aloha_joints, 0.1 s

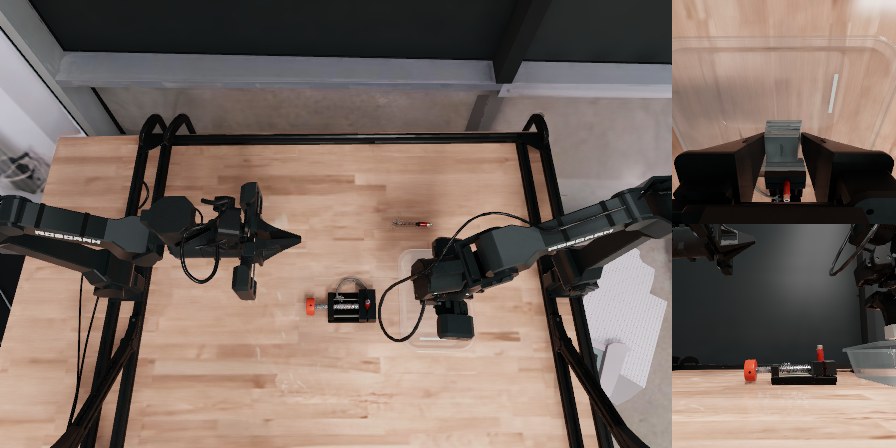R joints 12 84 55 -50 2 13, 276 51 87, 21 0 -98, 2 100 0, 30. Camera 474 311 1012, 0 -41 -91, -100 0 0
[0.205, 1.459, 0.968, -0.879, 0.037, 0.225, 0.38]

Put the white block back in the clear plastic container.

[0.274, 1.500, 0.907, -0.782, 0.048, 0.279, 0.00]
